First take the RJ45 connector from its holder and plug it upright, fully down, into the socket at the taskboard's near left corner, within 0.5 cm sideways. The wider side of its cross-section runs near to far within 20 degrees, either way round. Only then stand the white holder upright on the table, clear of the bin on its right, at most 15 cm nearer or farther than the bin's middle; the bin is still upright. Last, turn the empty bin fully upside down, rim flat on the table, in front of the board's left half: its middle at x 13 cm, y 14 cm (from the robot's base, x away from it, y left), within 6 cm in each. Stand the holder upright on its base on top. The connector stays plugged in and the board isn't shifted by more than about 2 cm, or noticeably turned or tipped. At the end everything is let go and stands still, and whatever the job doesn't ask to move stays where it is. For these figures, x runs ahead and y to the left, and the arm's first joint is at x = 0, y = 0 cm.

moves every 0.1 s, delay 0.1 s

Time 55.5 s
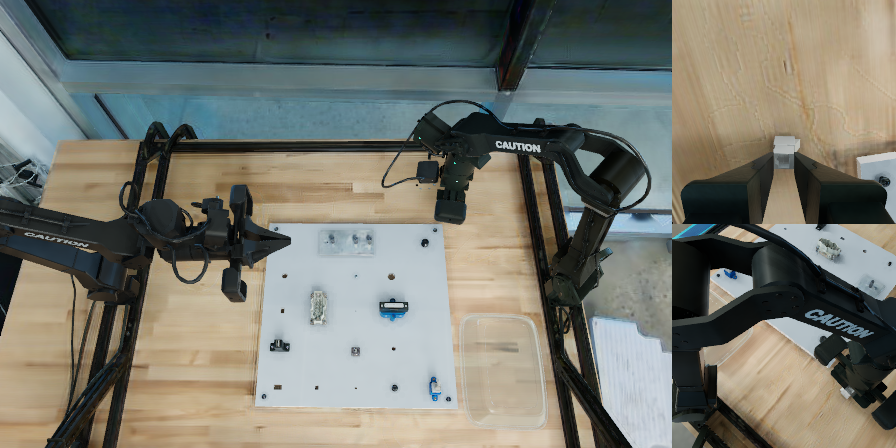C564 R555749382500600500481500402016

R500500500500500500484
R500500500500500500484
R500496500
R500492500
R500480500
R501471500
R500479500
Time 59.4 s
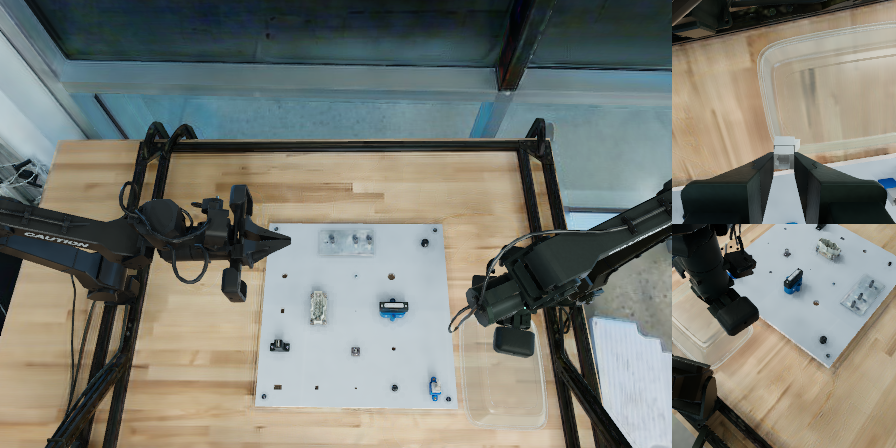C564 R570727310500600500480500402016

R507500469
R508500463
R505500475
R505507477
R506513473
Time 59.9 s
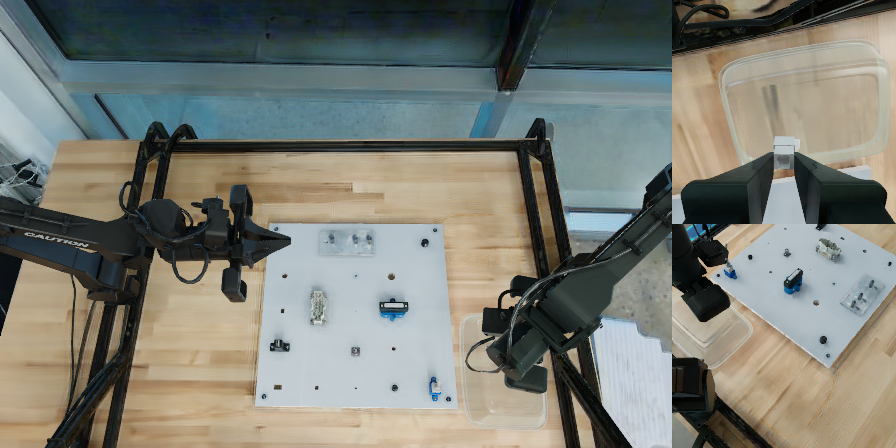C564 R573728296500600500480500402016

R506513476
R502510489
R500509498
R500508500
R500505500
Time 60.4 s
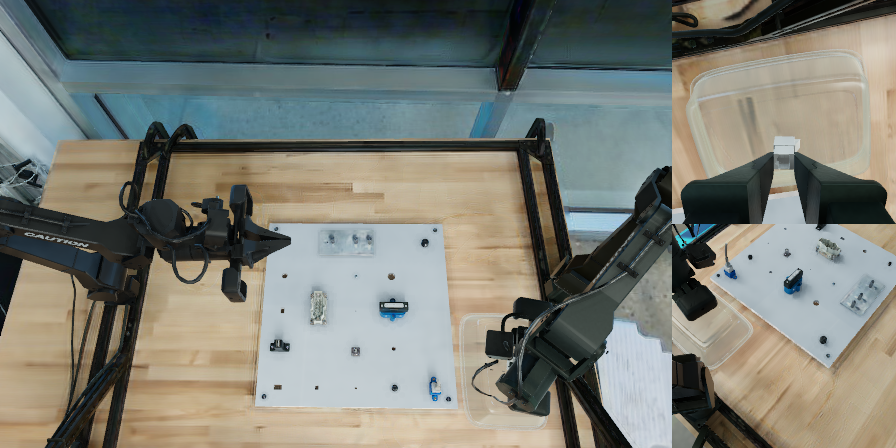C564 R574733289500600501480500402016

R500503500
R500502501
R500501501499500499520
R500501501500500499520
R500501500500499500517
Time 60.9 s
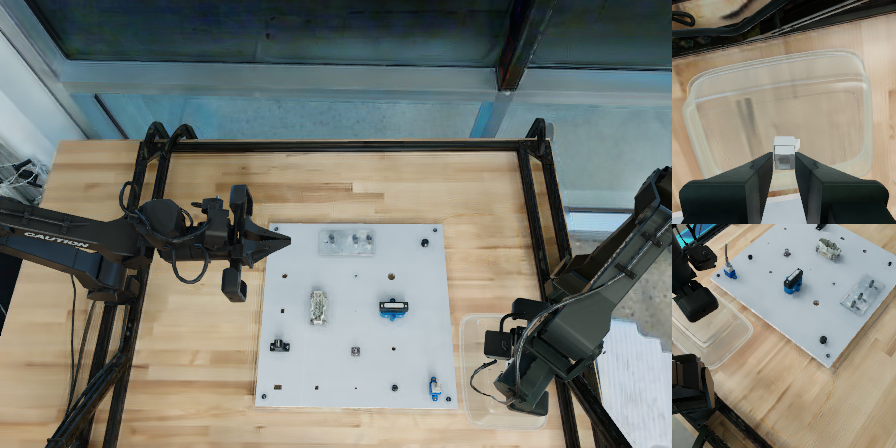C564 R574734289500600500480500402025

hold
hold
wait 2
R500489500
R500479500
R499470494
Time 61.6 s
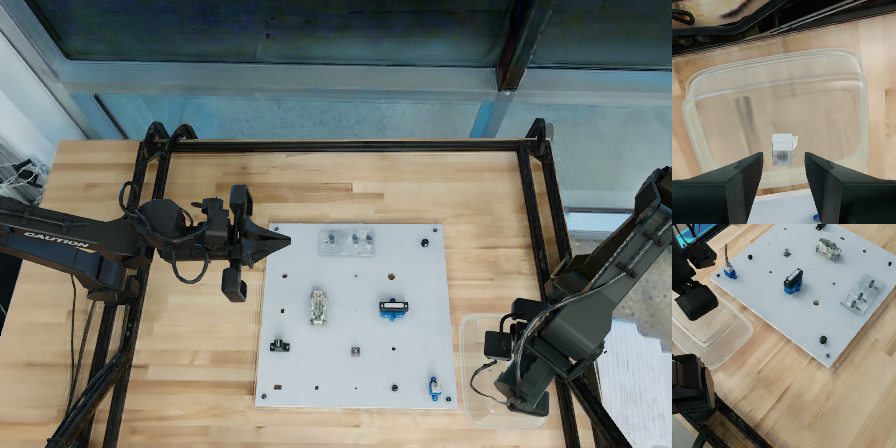C564 R574732289500600500481500402035

R499466487
R497464481
R497464479
R498479486
R500494496
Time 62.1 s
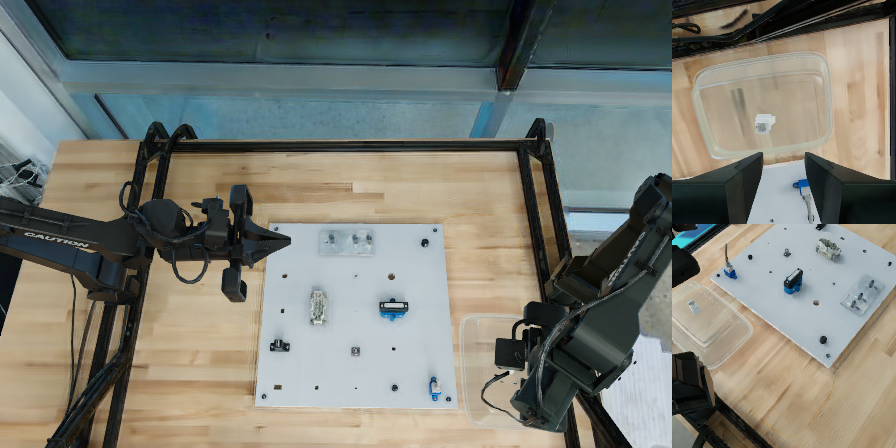C564 R573716282500600500481500402035

R500501501
hold
hold
hold
hold
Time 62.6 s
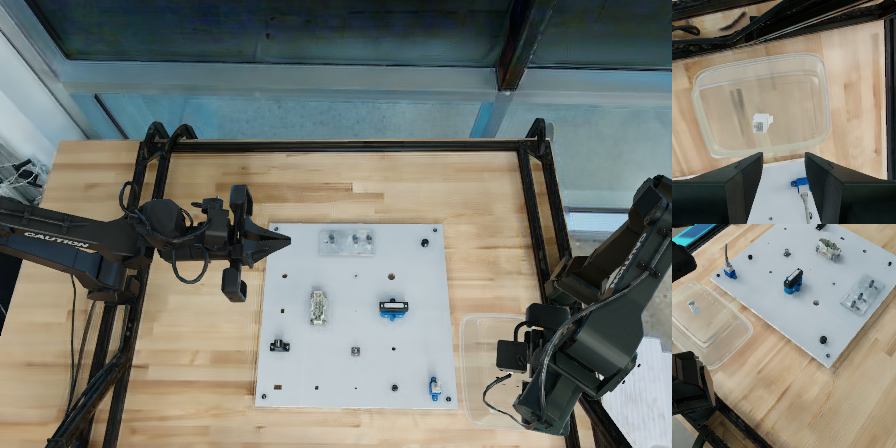C564 R573715282500600500481500402035

hold
hold
hold
hold
hold
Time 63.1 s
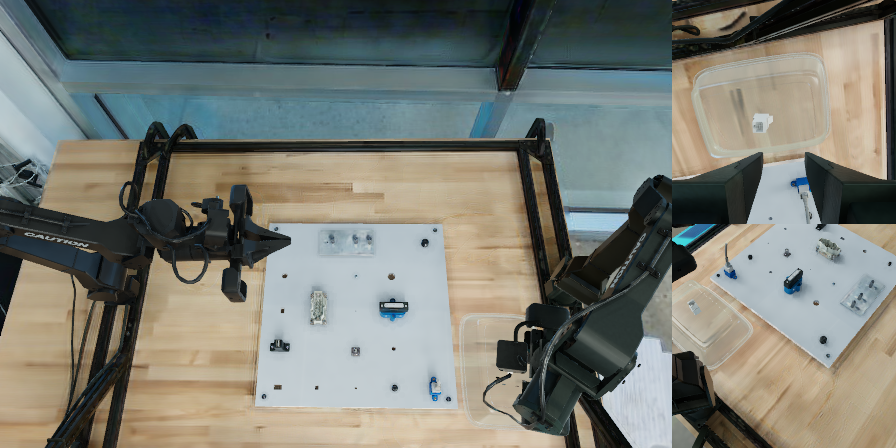C564 R573715282500600500481500402035

hold
hold
hold
hold
hold
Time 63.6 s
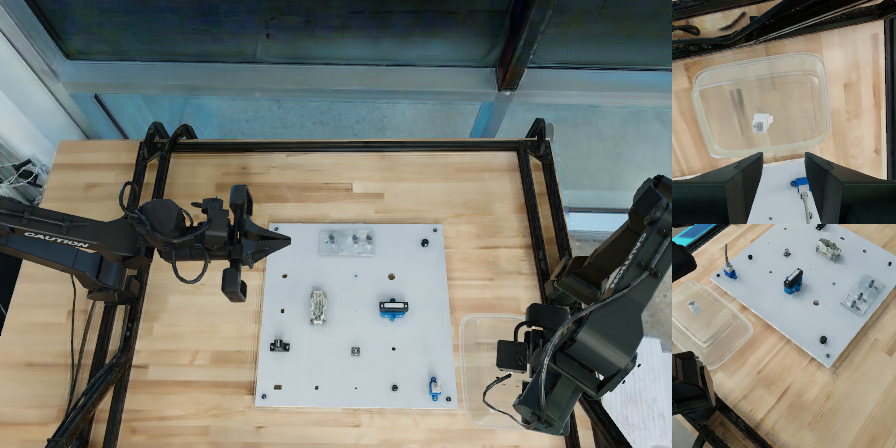C564 R573715282500600500481500402035

done
